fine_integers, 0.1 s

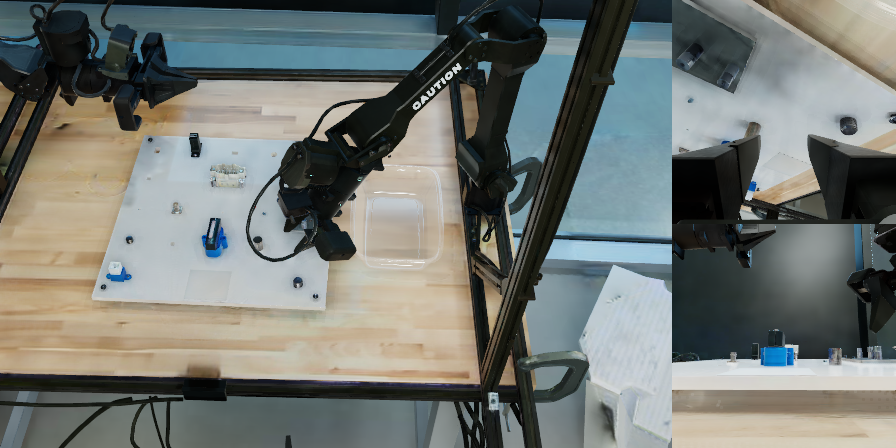R 331 142 78, 51 10 -85, -44 88 -16, 38. Camera 237 900 1015, 2 -64 -76, -100 -3 0
33124,14214,7805,-6515,25104,-433,3812

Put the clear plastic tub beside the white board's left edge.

31287,14693,8051,-5187,26077,-1681,3826
